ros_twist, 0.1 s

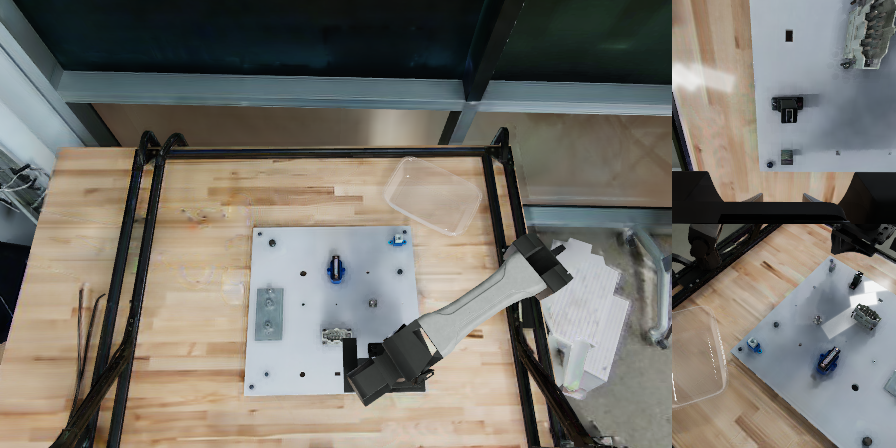R 280 199 113, -2 0 -100, 1 -100 0, 39. Camera 451 306 1065, -2 -41 -91, -100 1 2

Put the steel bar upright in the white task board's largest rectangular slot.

twist: {linear: {x: 0.000, y: 0.000, z: 0.000}, angular: {x: 0.00, y: 0.00, z: 0.00}}
gripper: {position: 0.038}
